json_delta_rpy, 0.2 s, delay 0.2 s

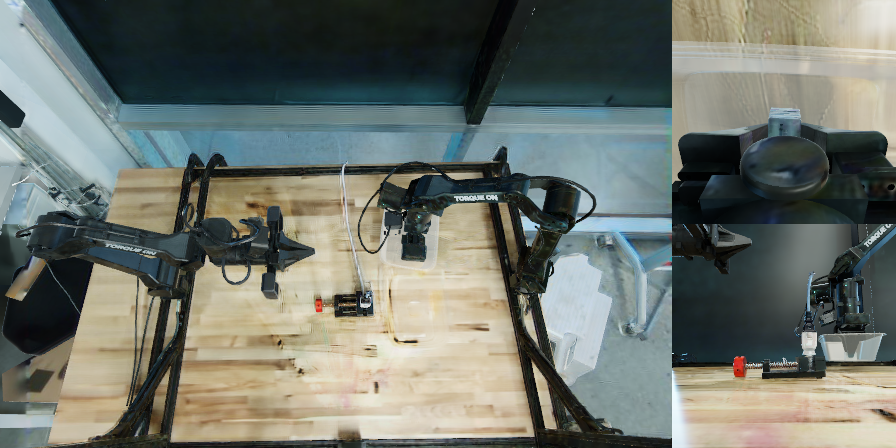R 286 -125 46, 1 0 -100, 12 99 1, 25. Camera 479 300 1034, 1 -43 -90, -100 1 -1

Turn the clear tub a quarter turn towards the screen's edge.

{"arm": {"position": {"x": -7.8, "y": 28.2, "z": 1.6}, "rotation": {"roll": 0.3, "pitch": 0.1, "yaw": -4.6}, "grip": 0.00}}
